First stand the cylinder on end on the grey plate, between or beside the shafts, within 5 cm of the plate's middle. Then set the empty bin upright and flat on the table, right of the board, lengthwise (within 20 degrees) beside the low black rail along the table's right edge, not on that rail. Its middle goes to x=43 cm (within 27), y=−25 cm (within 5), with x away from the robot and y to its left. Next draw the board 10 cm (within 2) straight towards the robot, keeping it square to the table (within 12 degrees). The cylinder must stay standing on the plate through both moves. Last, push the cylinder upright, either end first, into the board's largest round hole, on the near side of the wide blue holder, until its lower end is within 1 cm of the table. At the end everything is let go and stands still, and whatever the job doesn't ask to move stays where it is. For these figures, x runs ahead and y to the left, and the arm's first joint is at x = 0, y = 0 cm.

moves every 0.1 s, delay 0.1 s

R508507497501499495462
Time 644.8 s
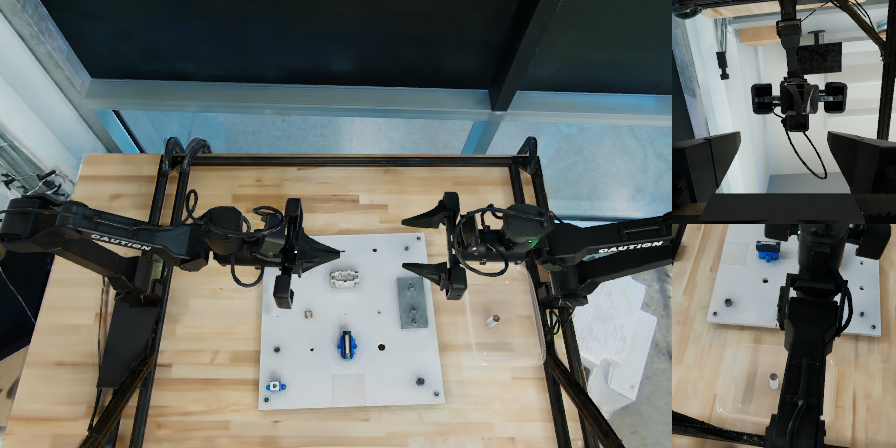C564 R526685332400505505495492401080

R516515495502497490462
R528525490503495483475
R536533488504493477494
R540535487504493475500
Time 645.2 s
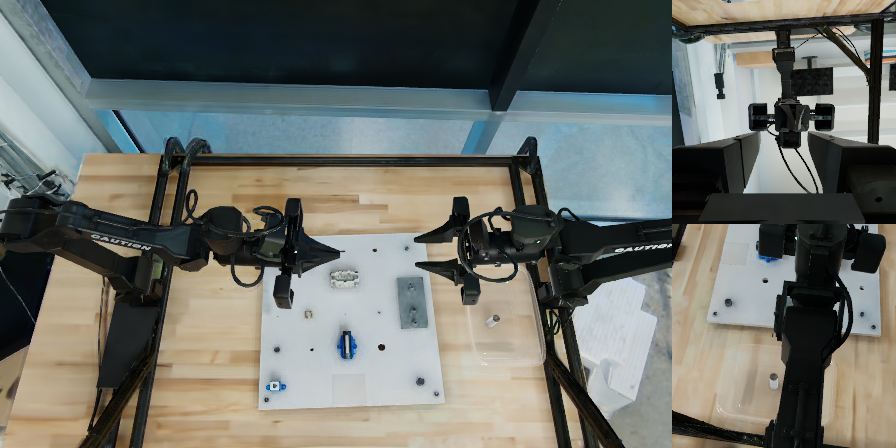C564 R537694328404527500499496400043

R541536487504493475500
R542536486504492475500
R542536487505493475500
R542536487505493474500
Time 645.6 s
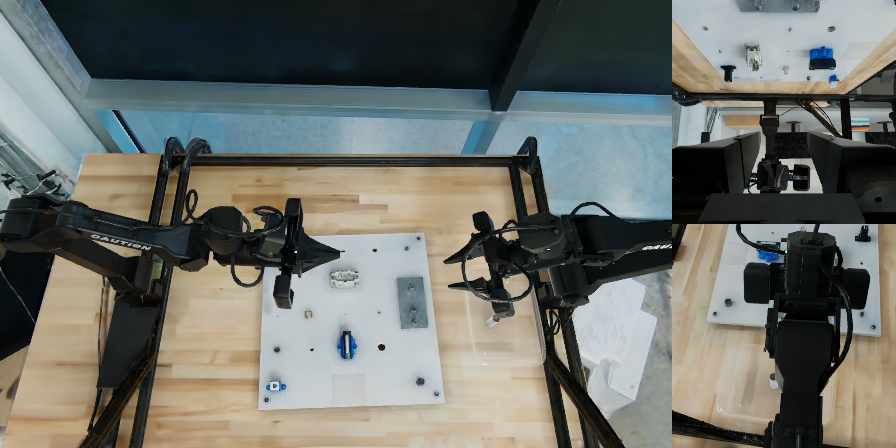C564 R554708323419558492510500401043

R542536488505493474500
R542536488504493474500
R542535487504493475500
R540536489505493475500
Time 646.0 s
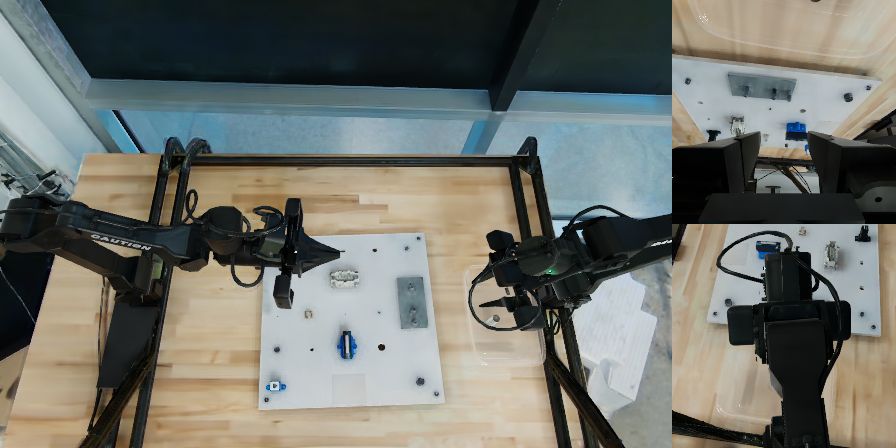C564 R571721318444582489520501402043

R538536490505493474500
R531535493503495483500
R525534495501497491500
R516527497500500497500
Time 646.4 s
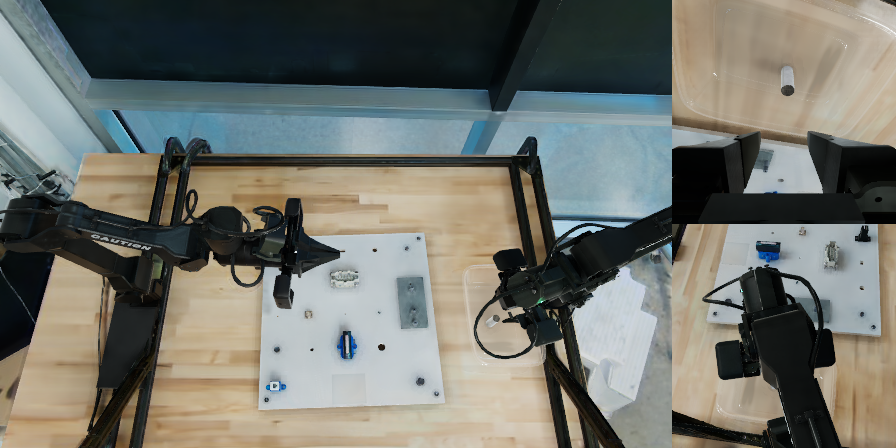C564 R584736315469594490527499404043

R509520499
R503510500
R501503500
hold
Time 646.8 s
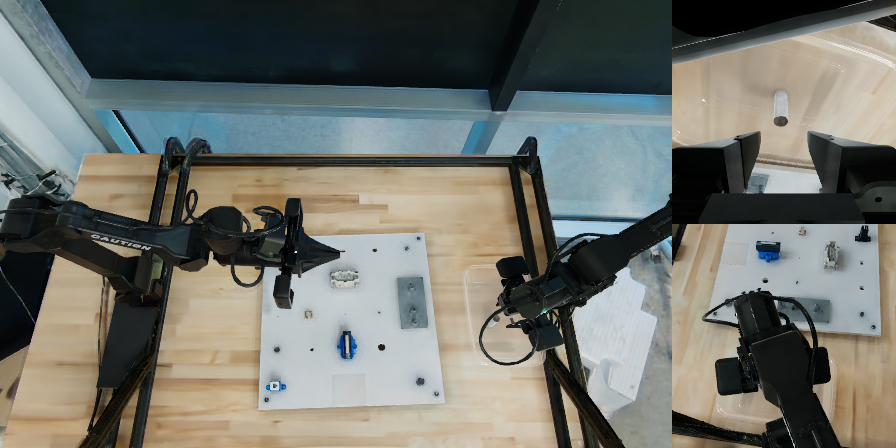C564 R586741314469595491527499404043

hold
hold
hold
R498508500501500500487
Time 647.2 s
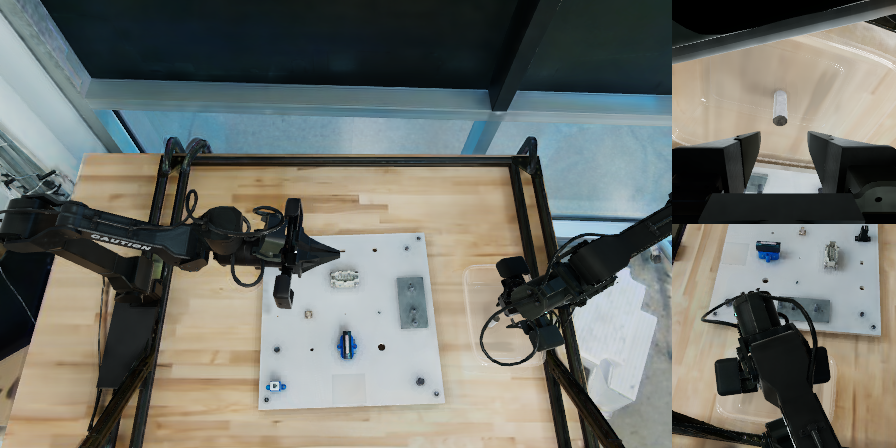C564 R587740314469595490527499404043

R497515500501501499487
R497522501501501499493
R497523501
R497519501
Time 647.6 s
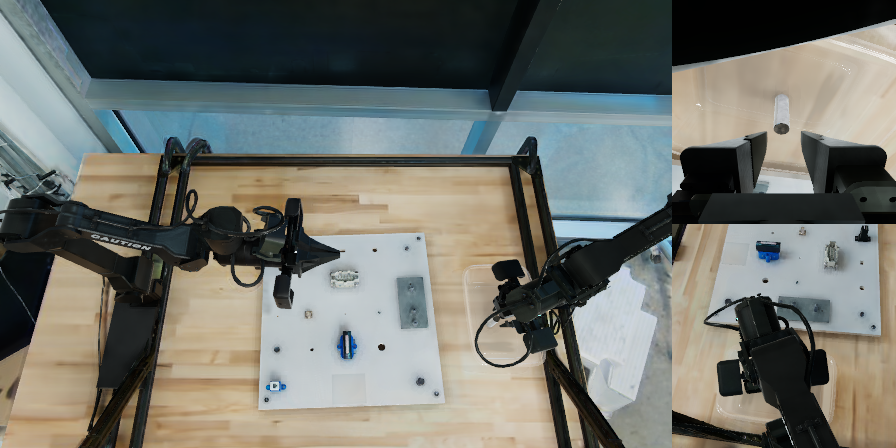C564 R585747314468594491525500403030

R498514500500500499500
R499508499500500499470
R500504500500500499470
R501501500500500499483
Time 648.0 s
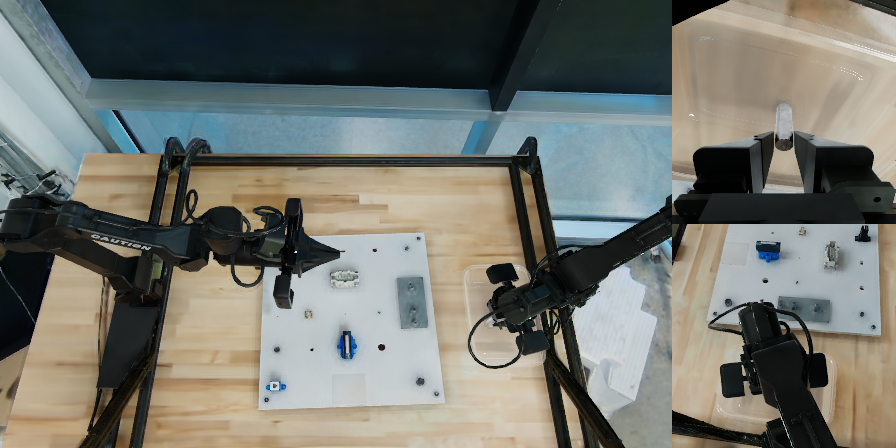C564 R584751314468594492525500403015

R502501500500499499486
R501500500500500499486
R500500500500500500486
hold
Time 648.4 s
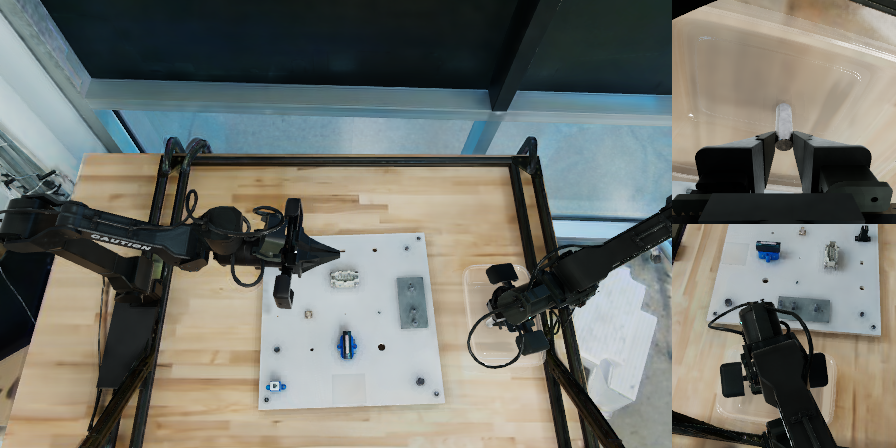C564 R584751314469595492525500403015

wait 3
R500489500
R499477500
R494458500
R490446500
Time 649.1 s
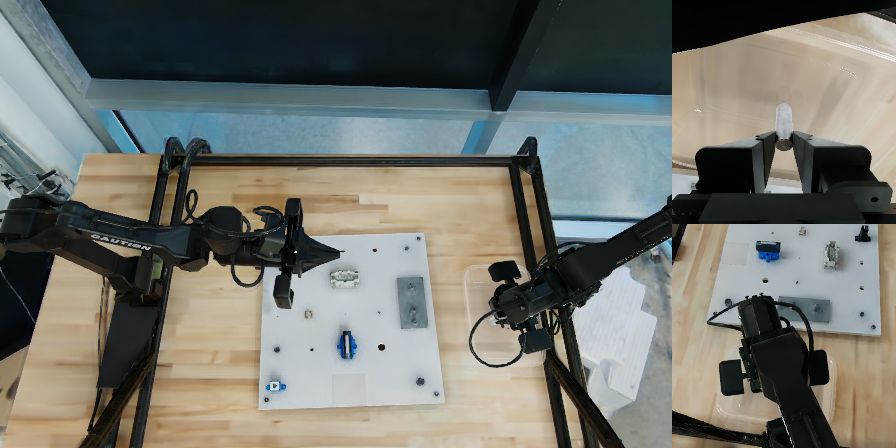C564 R584743315470595492525500403015

R469458506
R449477512
R437492515
R436498515501500501490
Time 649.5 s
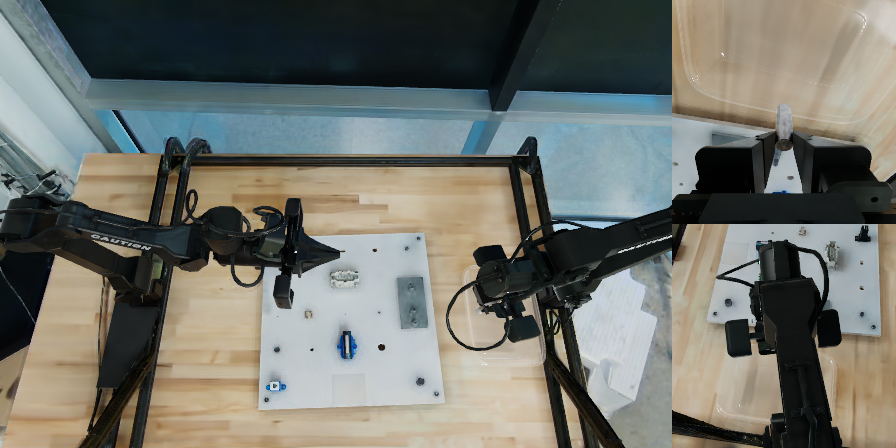C564 R567732319471595492526500403015

R438500515
R440500514
R455508511500501500490
R467516508
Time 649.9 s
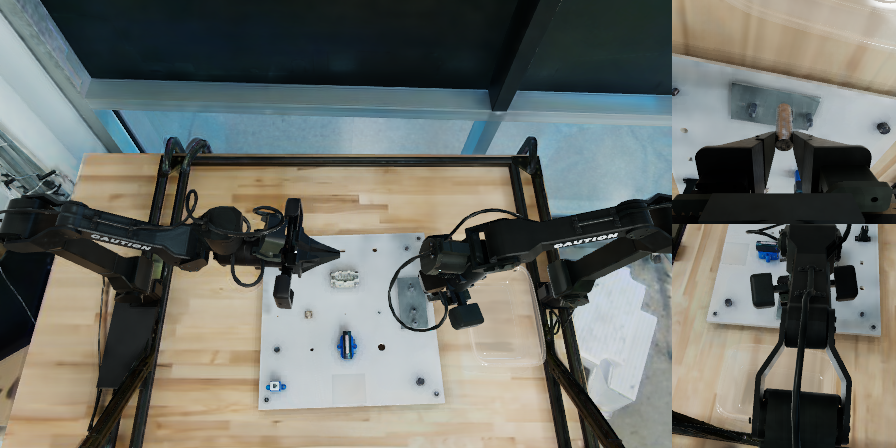C564 R544734324470595493525501403015

R483521504
R494522502
R500518500
R499513500
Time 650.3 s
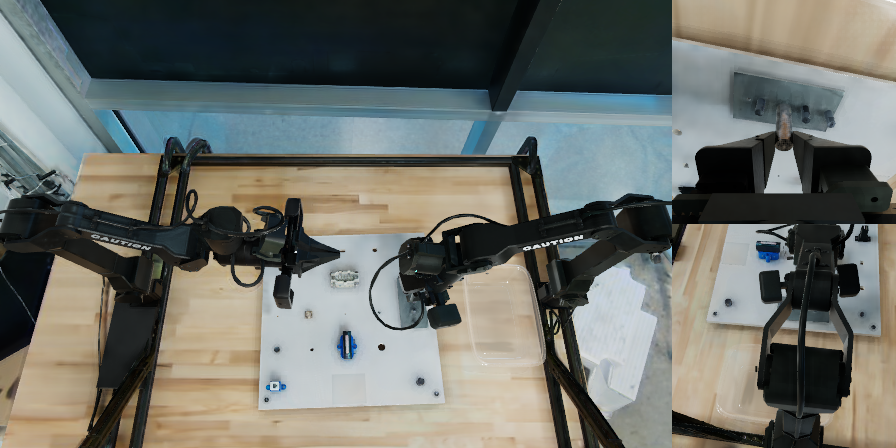C564 R541743325471595493524500403015

R499505500
R501503500
R501502500
R502502500
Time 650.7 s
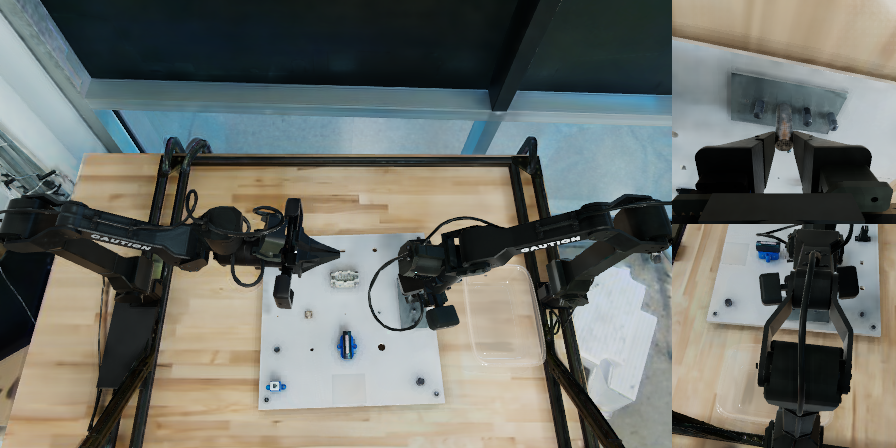C564 R540743325469595493524501403016

R501502500
R501502500
R501502500
R502502500
R502502500500500499514
R501502500500500499510
R501502500500500499508
hold
R502489501500500501509
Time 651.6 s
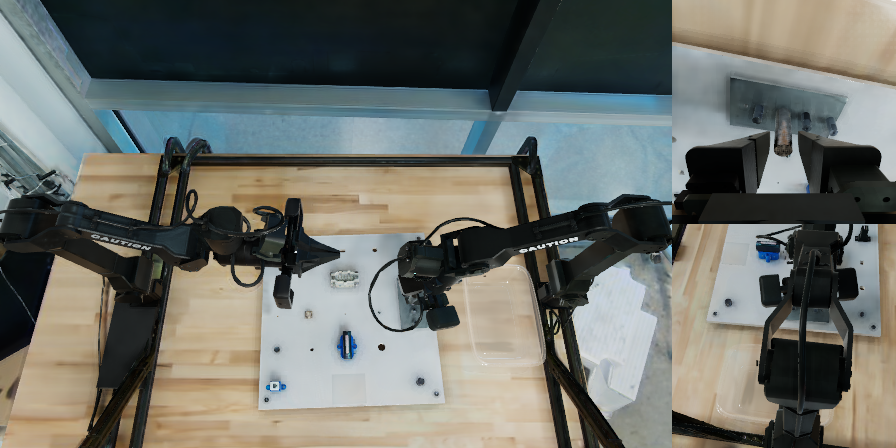C564 R540744325470595493524500403025

R503478501500500501509
R517473507497502499506
R531474513494504497500
R547486520491506495506
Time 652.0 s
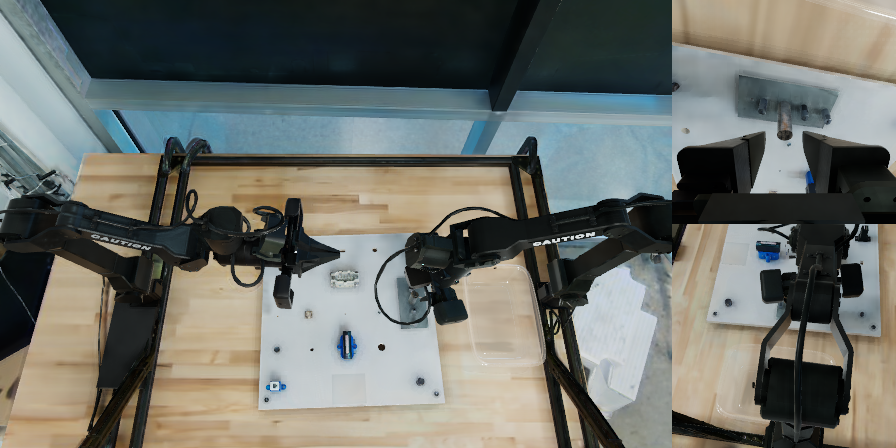C564 R547734328471595490521496402034

R555498523489507494506
R558504524487508494500
R558504524487508494500
R556504524488507494500
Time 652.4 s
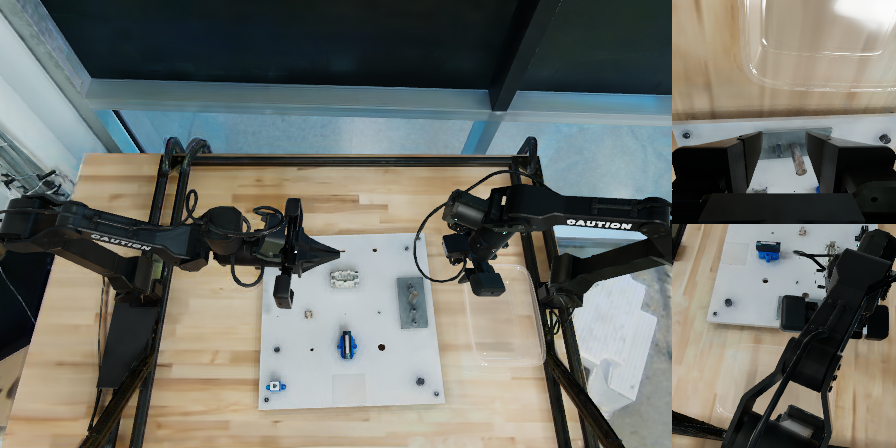C564 R569734338477594477509478403039

R554504523489507494500
R545509516492505495500
R536515511494503497500
R522517505497501498500
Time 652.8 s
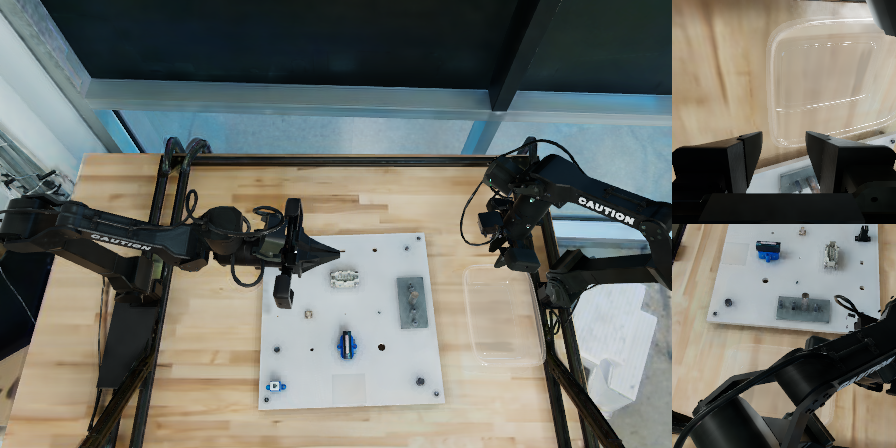C564 R587737345480592467500466406039

R514515502
R506508500
R502502500
hold
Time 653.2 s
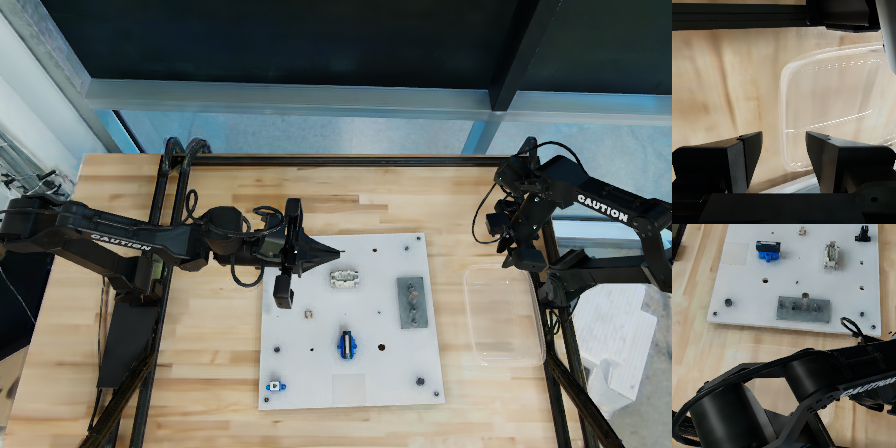C564 R591741346481592467500466406039

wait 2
R498508497500500500491
R497515495500500500491
R496521493500500500494
R495522492
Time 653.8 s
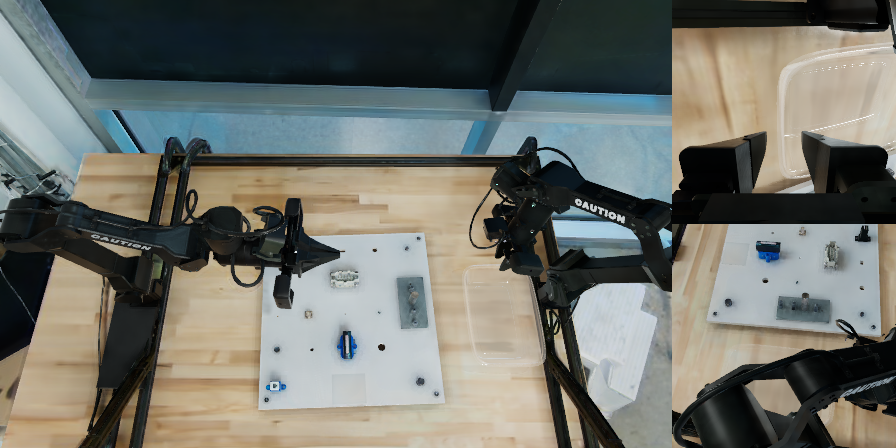C564 R590746344481592467500466406031

R496518493
R497513496
R499507498500501500469
R500503499500500500469
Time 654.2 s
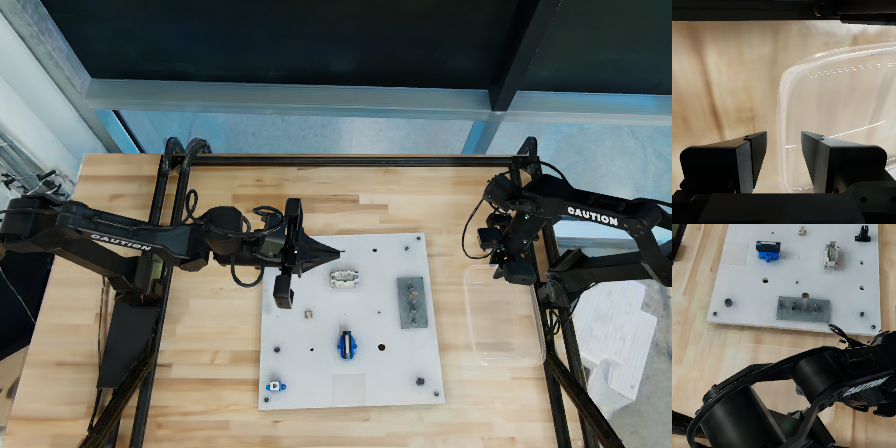C564 R589751342481592467500466406018

R500500500500500500483
hold
hold
hold
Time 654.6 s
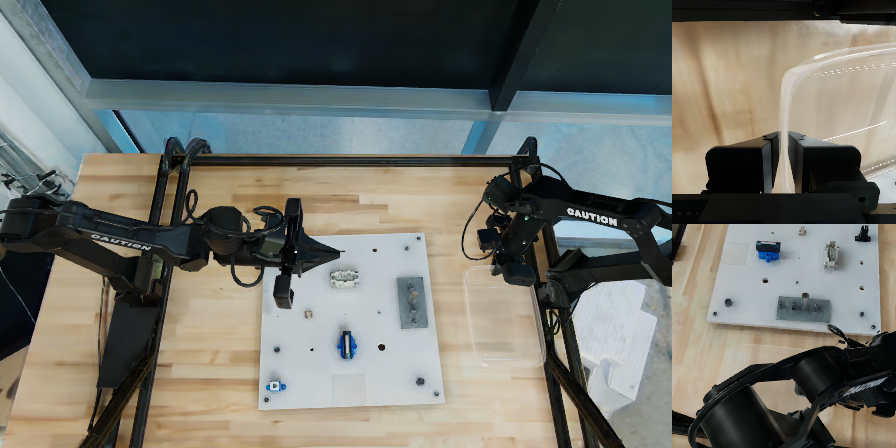C564 R589751342481592467500466406005

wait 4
R491494500
R482488501
R471474503
R465464506
R476452513497502500496
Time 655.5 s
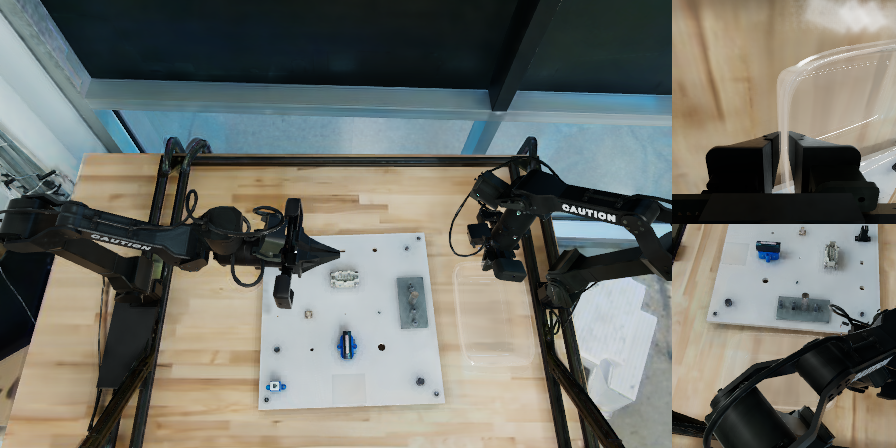C564 R578742343481593467500467406005

R491447521495504500496
R499455525495505500496
R500467526496506500496
R500479527498515501496
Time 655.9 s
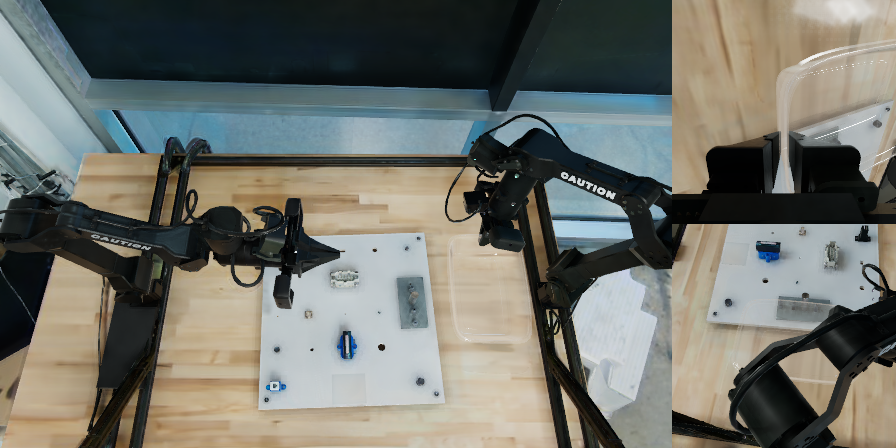C564 R576725353478590463493461408005

R501486525499523501496
R501492527500526500496
R501494530500526500496
R501496529500526500496
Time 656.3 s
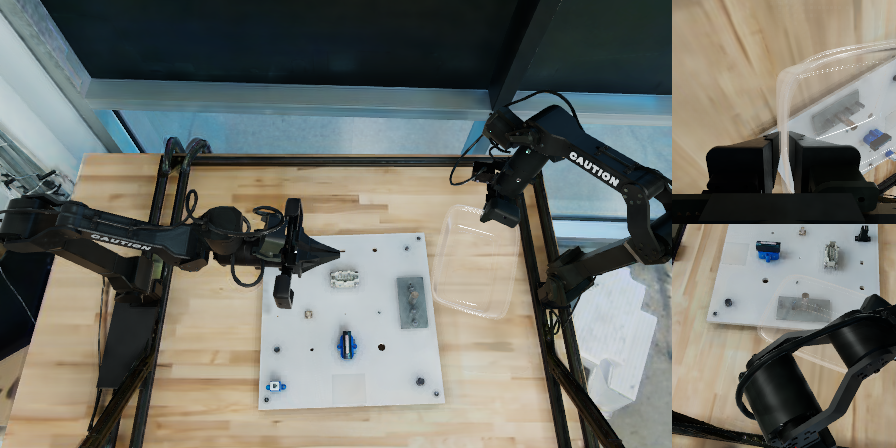C564 R576720364467590472464460416005

R500498529500526500496
R499501528500526501496
R498503527500526501496
R497506524500526500496
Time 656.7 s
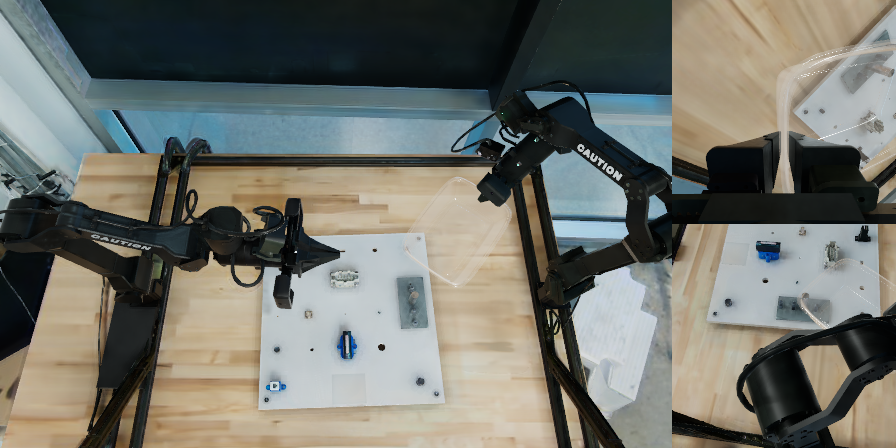C564 R576721375459590486436460434005

R496506522500526500496
R497509522500526500496
R496511520500526501496
R495513519500526501496
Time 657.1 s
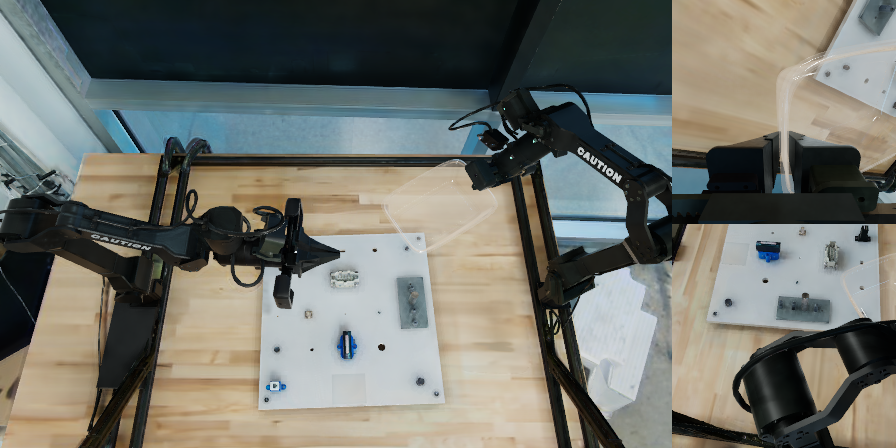C564 R575724383456590501417460461005

R495513518500526500496
R495514517501526500496
R495516515501526500496
R496523512500518499496
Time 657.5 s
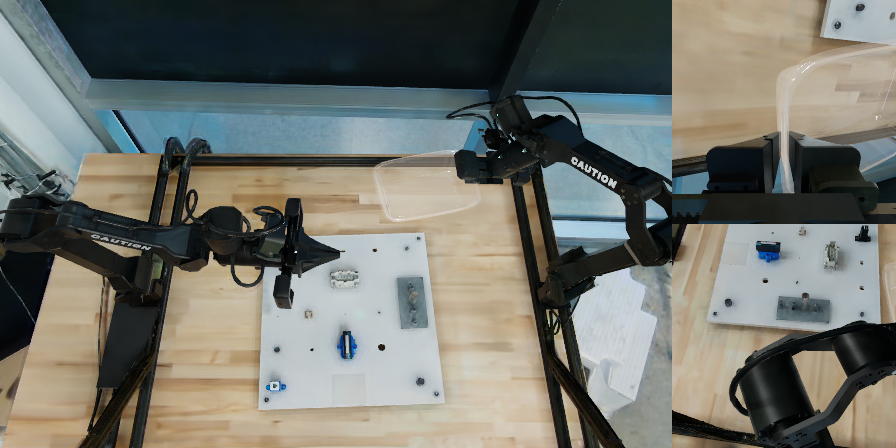C564 R572730390460590517408461493005

R497530511500511497496
R499536506500504496496
R500536503500501495496
R501529500500500496496
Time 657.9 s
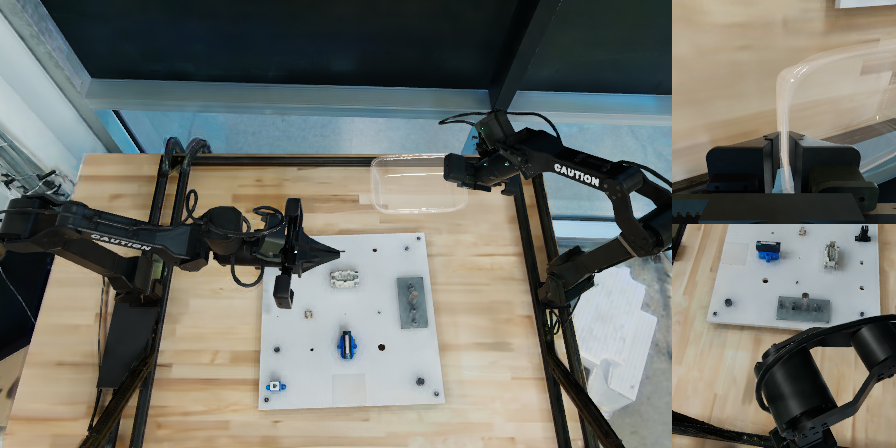C564 R572743393467592521406466502005

R500521500
R500516500
R501514500
R501509499
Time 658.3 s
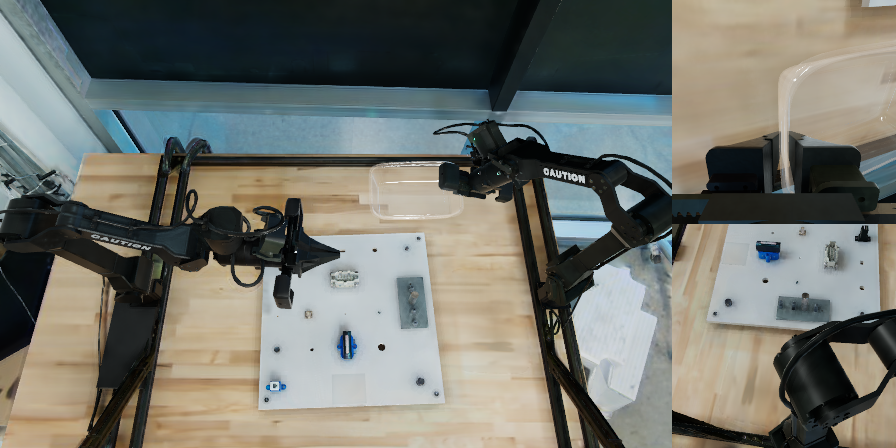C564 R571750393467592521406466501005

R501505499
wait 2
R501501499
hold
R501501499500500500518
R500501499500500500518
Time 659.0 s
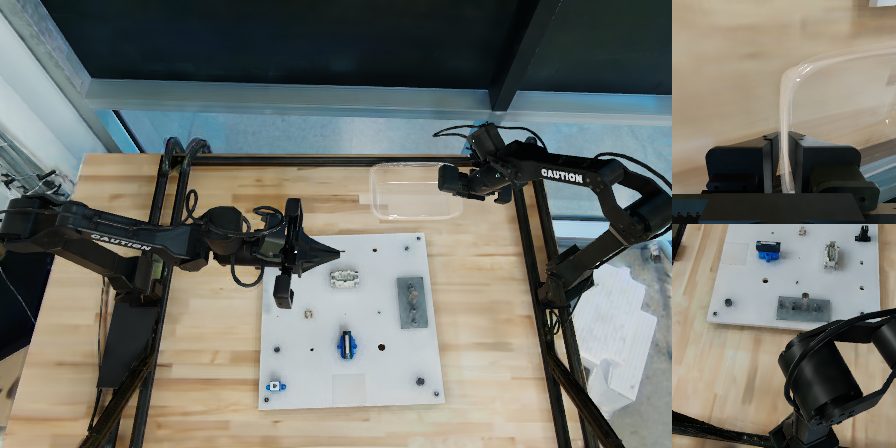C564 R572751392467592521406466502008

R500500500500500500514
hold
R502488499500500500512
R505477497500500500512
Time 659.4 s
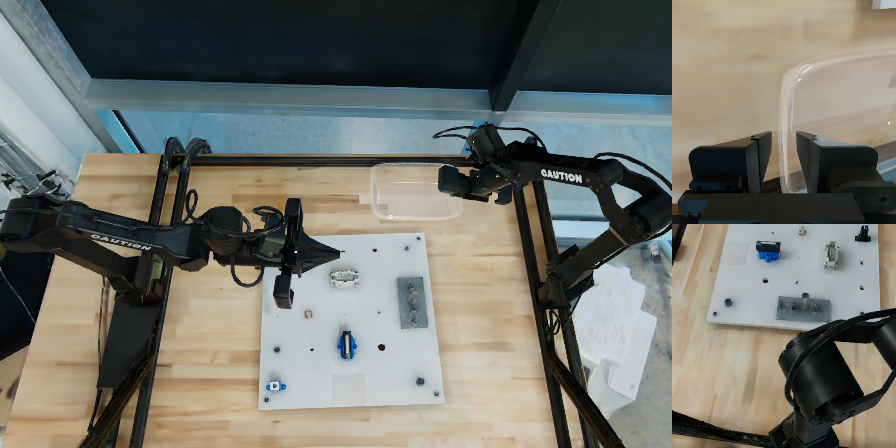C564 R572750392468592521406467502027

R505467491501497500507
R503465485502495501500
R494473475505486500486
R485483464507478500486
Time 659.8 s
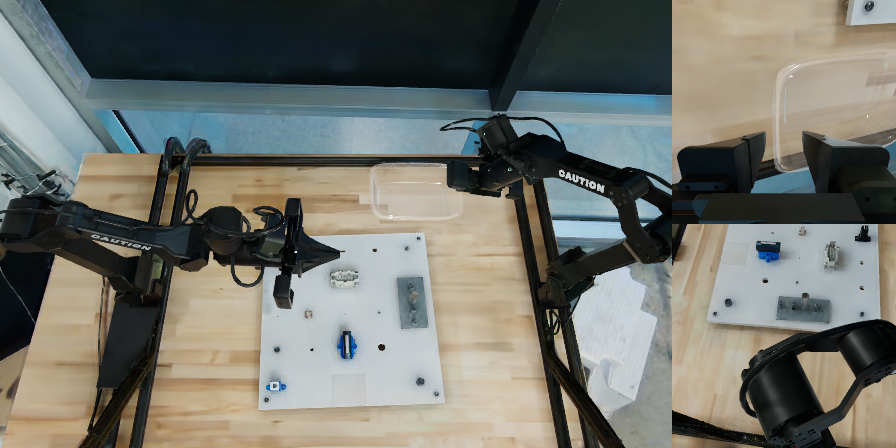C564 R573737387466592521406467493028

R482489459508474499491
R482490459509474499500
R481490459509475500500
R482490459509475499500
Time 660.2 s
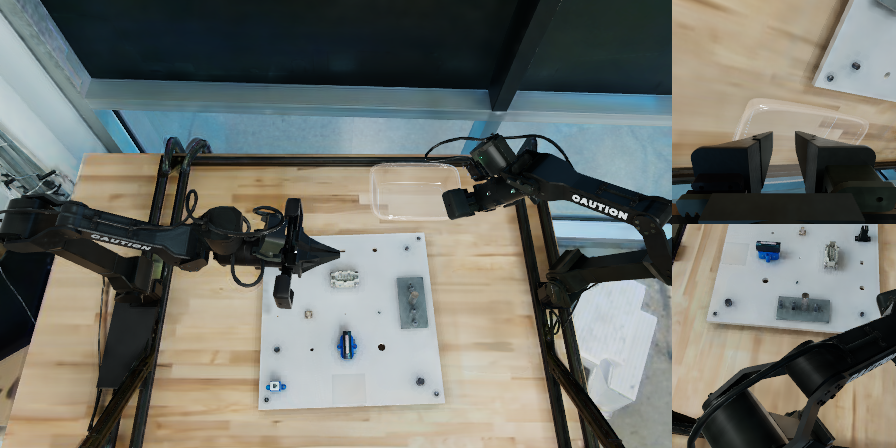C564 R565733370459590518416470455020

R482490459508475499500
R482490459508474499500
R483492460508474500500
R483493461509474500500
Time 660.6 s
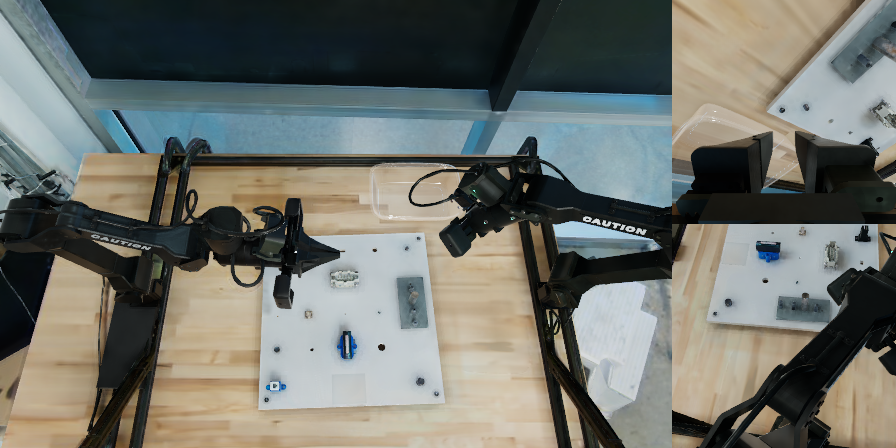C564 R558729353455588512437478425020

R485495460509476500500
R485497459508477500500
R485501452508476500500
R484504446508475500500
